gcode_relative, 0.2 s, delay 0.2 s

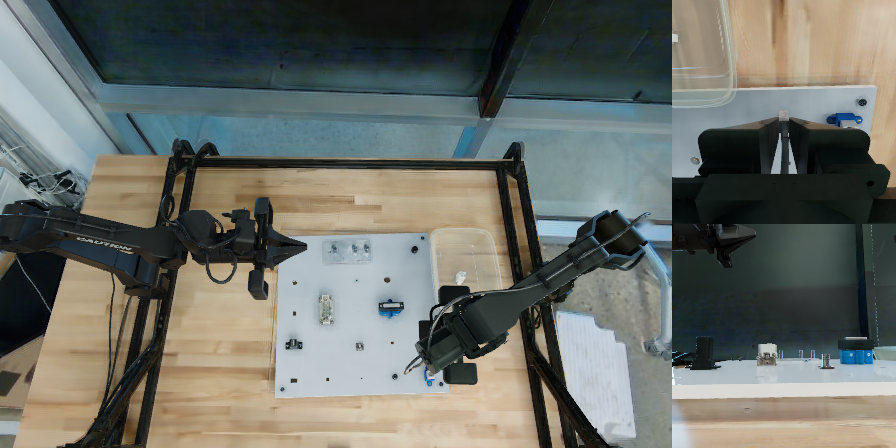R 239 126 112, 2 -9 -100, 0 100 -9, 8. Camera 474 303 1049, 1 -42 -91, -100 -2 0

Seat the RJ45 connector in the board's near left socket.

G91 G1 X7.7 Y17.1 Z-0.8 A-0.8 B-0.1 C1.0 S0.0
